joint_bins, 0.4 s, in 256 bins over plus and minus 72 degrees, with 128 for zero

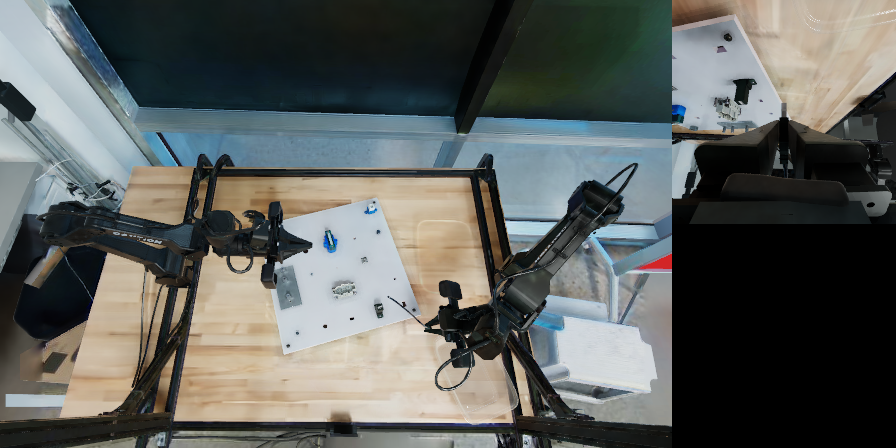R joints 47 68 41 -30 30 34, 259 148 143, 67 1 -74, -4 100 -3, 7. Camera 482 301 1028, 0 -44 -90, -100 1 0

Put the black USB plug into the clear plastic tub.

159 154 153 85 118 192 0
